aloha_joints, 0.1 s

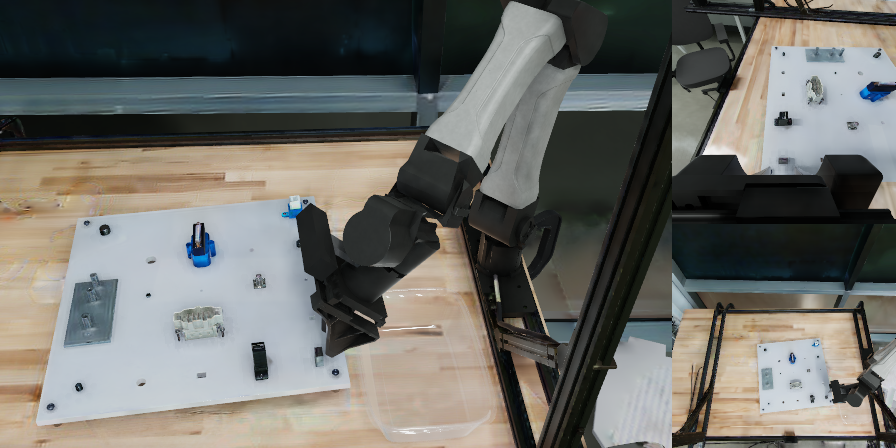R joints 46 78 41 -17 26 30, 253 180 74, 69 7 -72, 11 -99 1, 36. Camera 264 754 762, -2 -76 -66, -100 3 0
[0.798, 1.353, 0.712, -0.293, 0.459, 0.528, 0.48]

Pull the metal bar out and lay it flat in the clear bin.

[0.790, 1.372, 0.703, -0.264, 0.452, 0.520, 0.48]
